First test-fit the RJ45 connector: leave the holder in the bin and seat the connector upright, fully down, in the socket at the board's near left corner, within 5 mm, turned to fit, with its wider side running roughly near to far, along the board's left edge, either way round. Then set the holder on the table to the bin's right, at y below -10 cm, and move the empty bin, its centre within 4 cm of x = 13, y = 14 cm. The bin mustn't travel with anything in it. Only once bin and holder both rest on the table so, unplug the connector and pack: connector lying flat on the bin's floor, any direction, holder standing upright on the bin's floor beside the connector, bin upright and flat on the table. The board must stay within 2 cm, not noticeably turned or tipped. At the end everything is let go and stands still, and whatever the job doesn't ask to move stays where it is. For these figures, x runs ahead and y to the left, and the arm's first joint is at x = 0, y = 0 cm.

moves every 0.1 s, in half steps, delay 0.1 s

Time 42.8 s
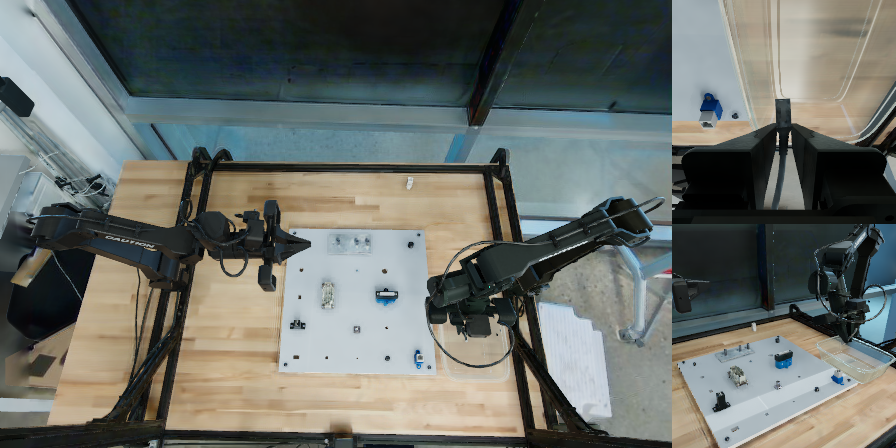C565 R574735290498592460600500497012

R538514525540502498490
R533530518540502498490
R529538513540502498490
R523554508540502498490
R516560501536502499490
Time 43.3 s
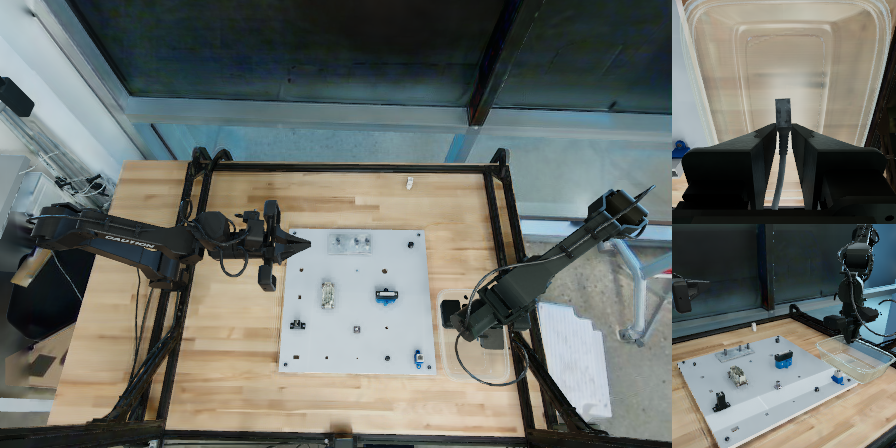C565 R582741295500600495600500496012

R510546500526502499490
R506536498519502499490
R506534498516500498490
R506532498514500499490
R503526498513500501490
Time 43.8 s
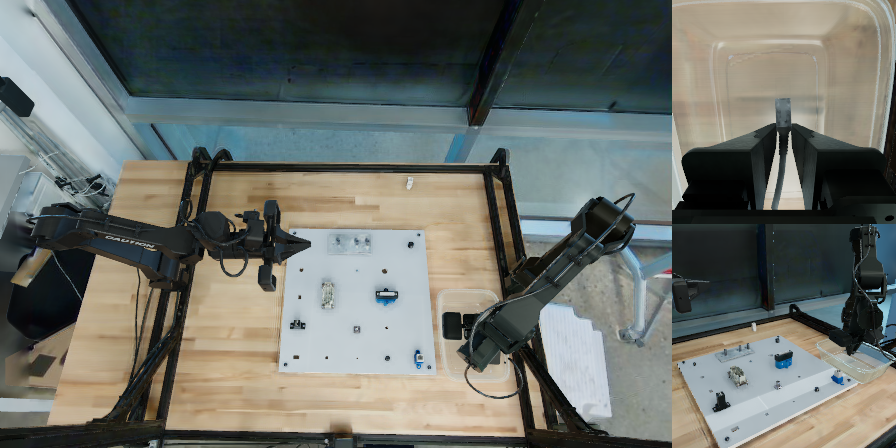C565 R585752295501599515600500496012

R503522500510500500490
R502514499
R500510500
R500512500
R500512500
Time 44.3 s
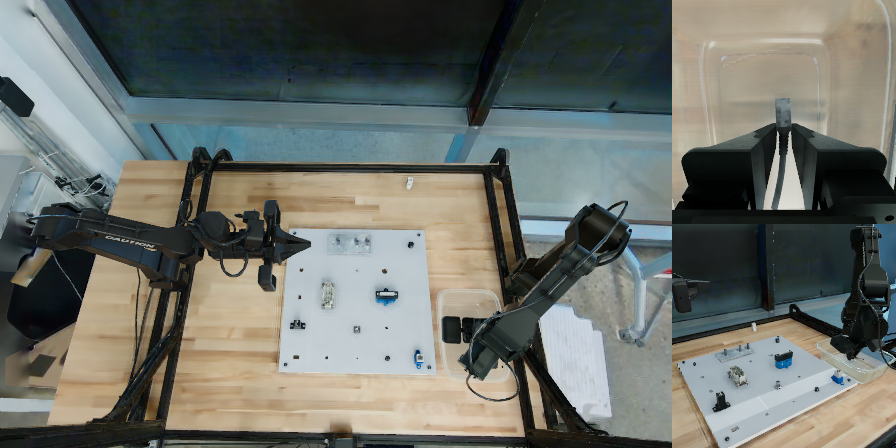C565 R585756295500598520600501496012

R500514500502500499490
R500514500
R500508500502500499514
R498504501500500500513
R500502500500500500511
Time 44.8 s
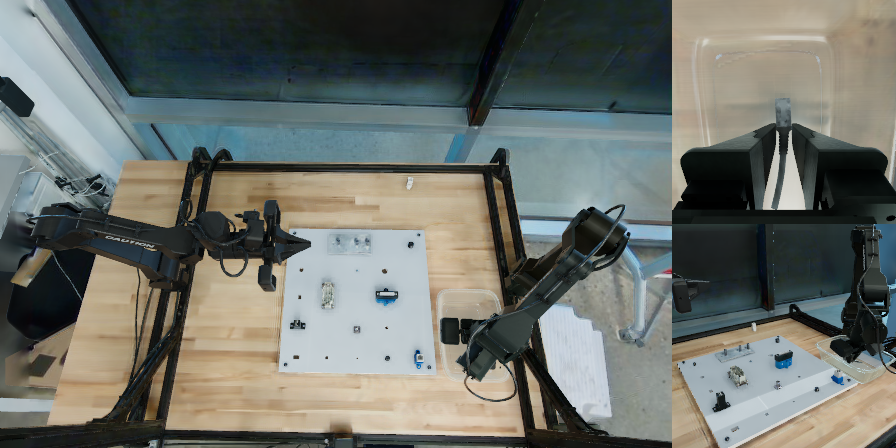C565 R585758295501598521600500496018

hold
hold
hold
R497482502496500501500
R495464504491500501500
R492438506481498501500
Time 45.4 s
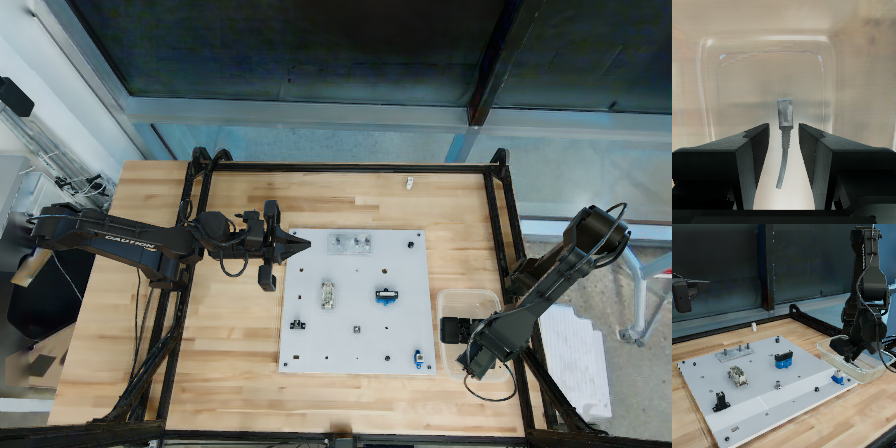C565 R585756295500598519600501495024

R493418507476496500500
R483418532477498502500
R474430556480500502500
R470462568488500501508
R469486567496502501508
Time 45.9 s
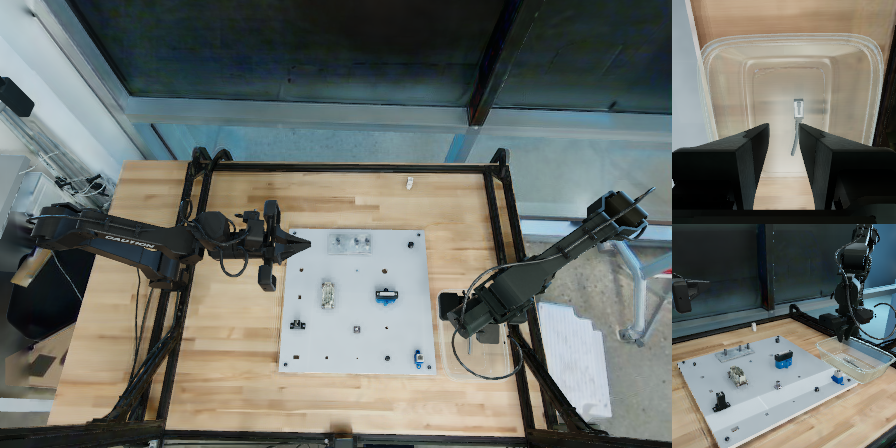C565 R580739303499600501600501496025

R472498567500504500505
R480498544
R483500544
R479502557502502499500
R474500570
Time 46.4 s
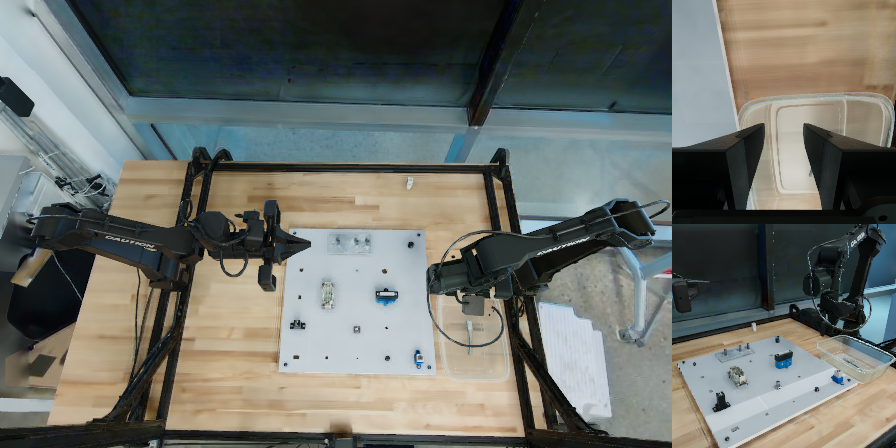C565 R574738317500600500600500493032

R483500544
R485500545501502502506
R483502559501504502506
R481502573
R485502548
